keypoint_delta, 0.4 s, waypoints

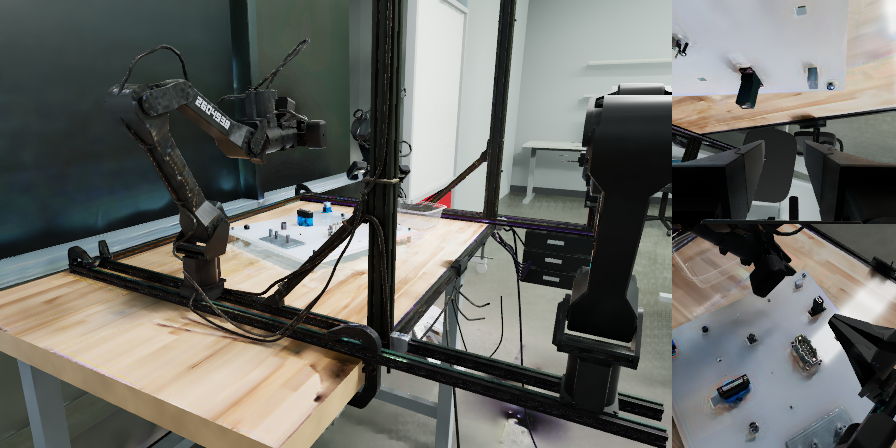R 140 243 1244, 25 69 -68, 88 12 45, 30. Camera 375, 0 26 97, 100 0 0

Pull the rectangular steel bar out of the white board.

R506536466558515529542505553
